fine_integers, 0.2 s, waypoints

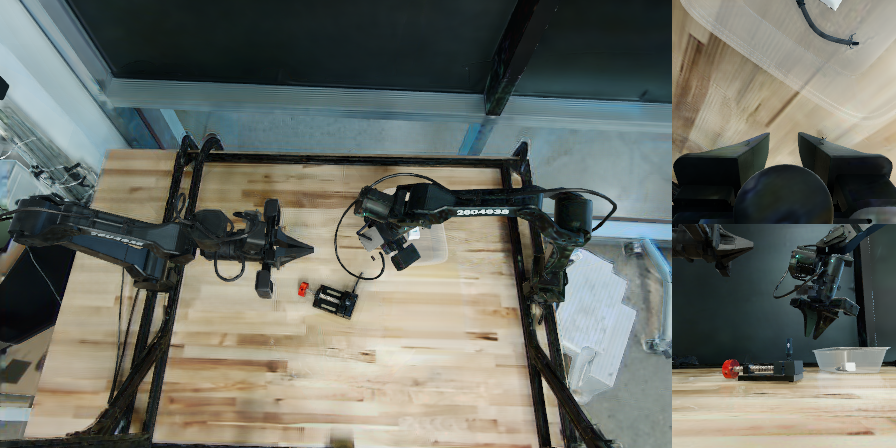R 396 -100 99, 29 -12 -95, -56 78 -27, 26. Camera 471 300 1057, 2 -41 -91, -100 -3 -1
39606,-10016,9939,-9171,27306,-3088,2623

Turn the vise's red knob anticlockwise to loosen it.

43588,-5608,10123,-5252,26823,-4408,4178
